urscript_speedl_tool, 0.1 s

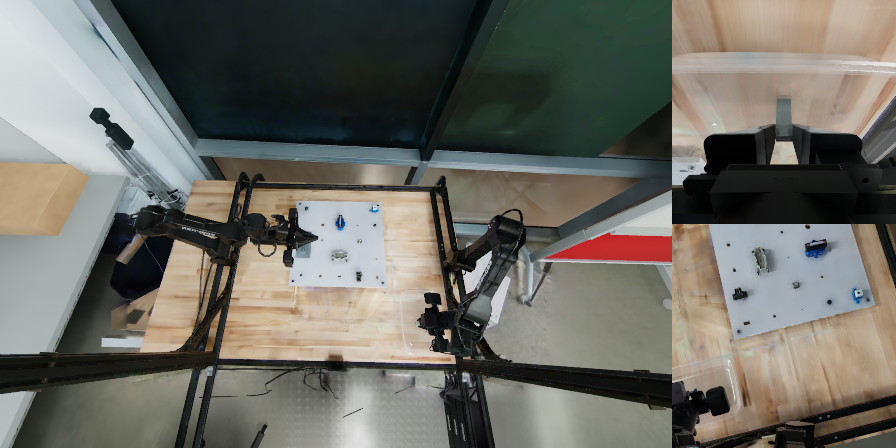R 317 982 78, -48 88 -1, 1 -1 -100, 16. Camera 1029, 1 90 43, 100 -1 0

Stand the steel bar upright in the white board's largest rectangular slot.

speedl(in_tool([-0.120, -0.025, -0.213, 0.07, 0.03, -0.04]), a=5)
rq_move(255)
